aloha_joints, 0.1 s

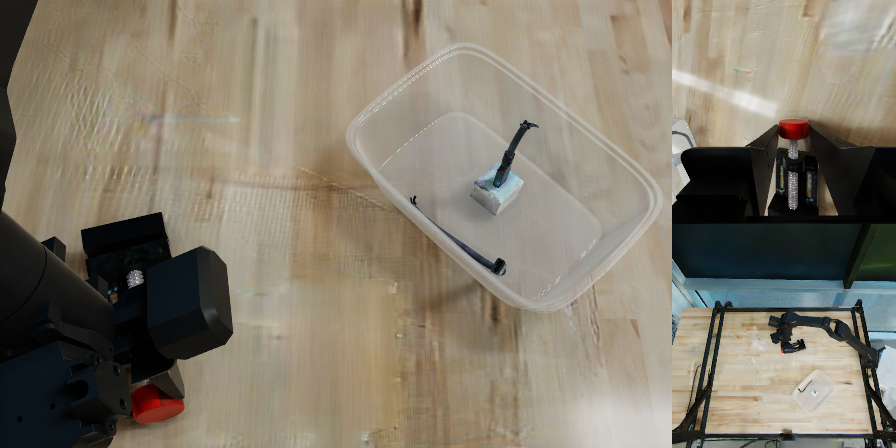R joints -18 142 123 -68 -25 -30, 485 -82 30, 16 39 -91, 25 -91 -34, 32. Camera 637 38 556, -47 1 -88, -1 100 1
[-0.314, 2.480, 2.141, -1.194, -0.432, -0.528, 0.38]

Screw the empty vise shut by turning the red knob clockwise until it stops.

[-0.274, 2.397, 2.016, -1.076, -0.315, -0.495, 0.32]
